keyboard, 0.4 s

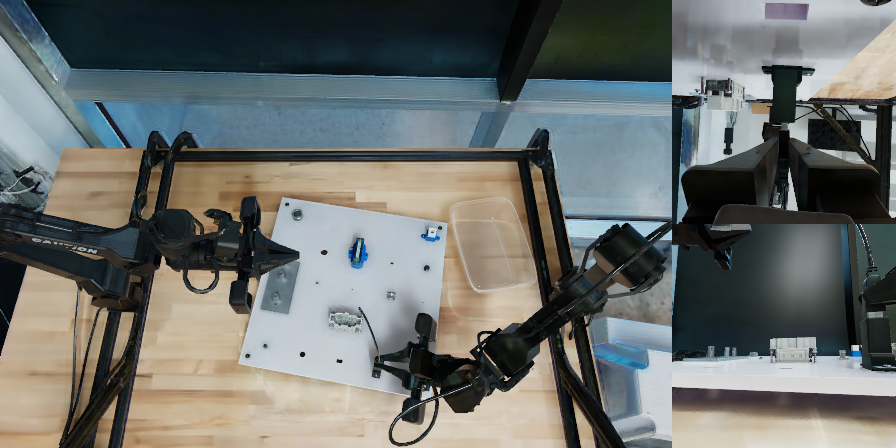R 72 930 163, -90 38 22, -22 4 -98, 7. Camera 1020, -1 90 43, 100 1 0

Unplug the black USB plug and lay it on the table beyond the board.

> d1 r4 x7
